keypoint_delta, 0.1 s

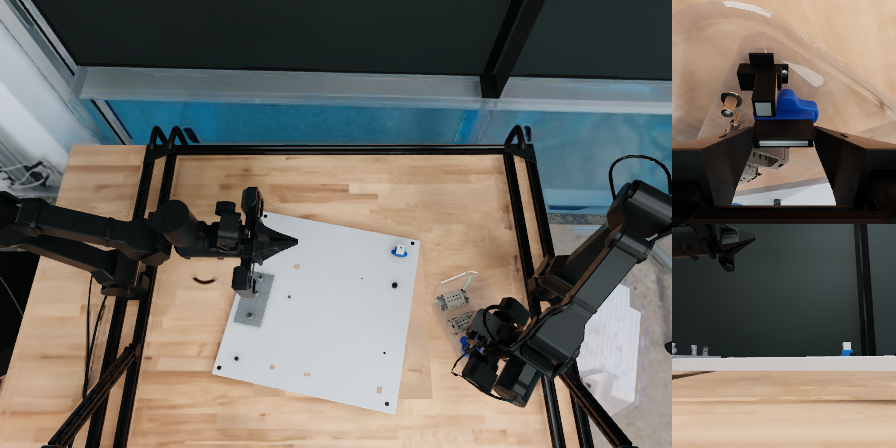R 286 983 185, -34 91 23, -57 0 -82, 48. Camera 1024, 0 91 42, 100 0 0

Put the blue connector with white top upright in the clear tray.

R500500500508500512492500488
